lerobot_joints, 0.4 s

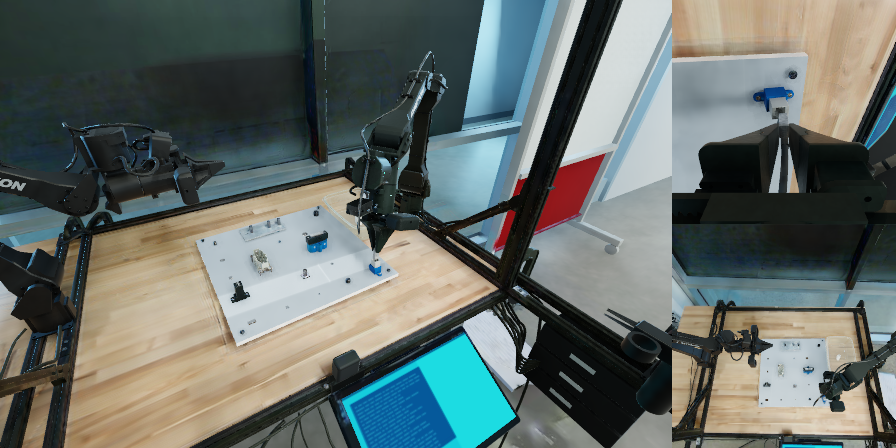R joints 32 86 58 -41 -5 30, 269 189 95, 23 26 -94, -8 96 25, 8. Camera 640 670 536, -41 -74 -53, -88 48 0
{"j1.pos": 32.2, "j2.pos": 86.4, "j3.pos": 57.6, "j4.pos": -41.1, "j5.pos": -5.2, "j6.pos": 30.2, "grip.pos": 10}

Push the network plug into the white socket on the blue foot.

{"j1.pos": 31.4, "j2.pos": 86.3, "j3.pos": 55.2, "j4.pos": -39.2, "j5.pos": -6.1, "j6.pos": 29.5, "grip.pos": 0}
